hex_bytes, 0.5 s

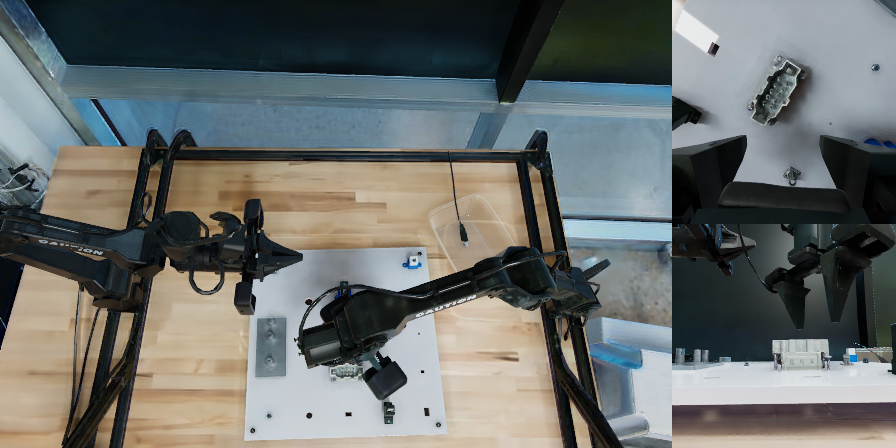R 48 950 181, 0 100 -1, -57 1 82, 62. Camera 1044, 0 90 43, 100 -1 0

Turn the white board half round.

8F07D484C8008027F7395
